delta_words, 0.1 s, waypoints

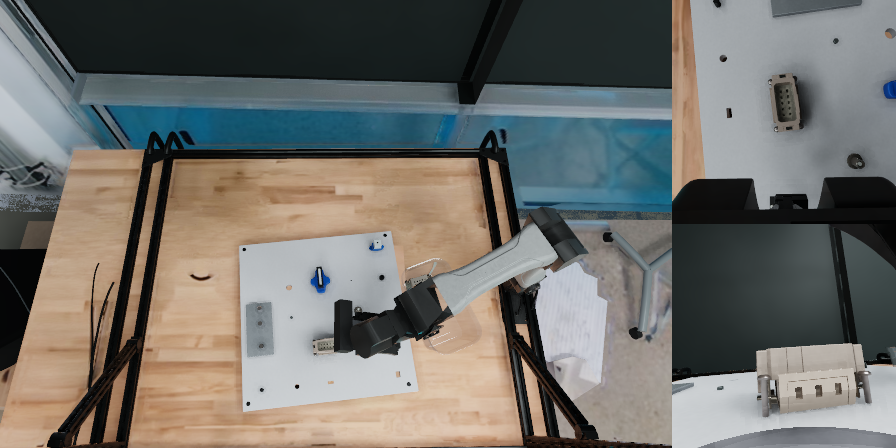R 96 957 151, -41 91 -3, 1 3 100, 11. Camera 1061, 1 91 41, 100 -1 0

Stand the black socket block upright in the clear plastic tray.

R right 81 up 23 away 29 tipaway 2 tipright 4 close 11
